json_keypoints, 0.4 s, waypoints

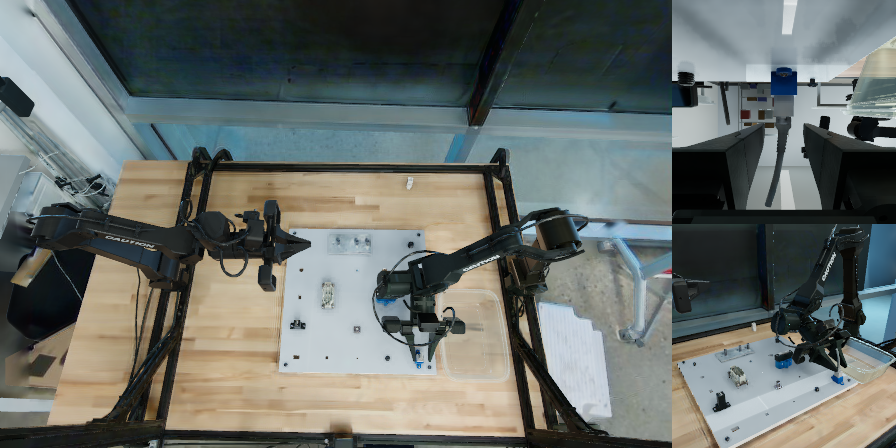R 278 192 76, 0 91 -42, -100 0 0, 32. Camera 467 306 1038, 2 -43 -90, -100 -2 -1
{"arm": {"points": [278.1, 83.2, 126.0, 303.9, 192.4, 76.2, 252.2, 192.2, 76.0]}}

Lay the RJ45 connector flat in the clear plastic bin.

{"arm": {"points": [278.2, 81.9, 124.3, 296.9, 191.2, 74.9, 259.3, 191.2, 74.8]}}
